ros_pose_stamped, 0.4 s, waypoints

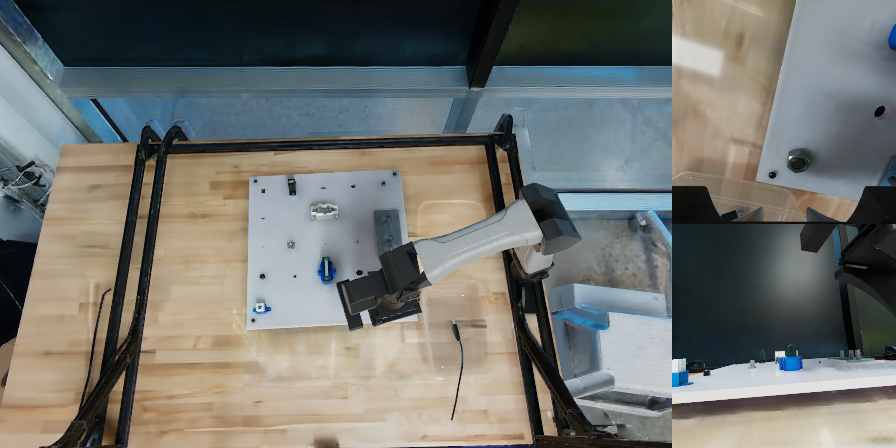R 289 82 102, 1 -1 -100, 26 -97 1, 37. Camera 430 315 1083, 0 -39 -92, -100 2 -1
pose: {position: {x: 0.2885, y: 0.0817, z: 0.1016}, orientation: {x: 0.991, y: 0.131, z: 0.007, w: 0.003}}
gripper: {position: 0.0371}

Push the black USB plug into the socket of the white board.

pose: {position: {x: 0.2267, y: 0.1070, z: 0.1000}, orientation: {x: 0.910, y: 0.415, z: 0.005, w: 0.007}}
gripper: {position: 0.0365}
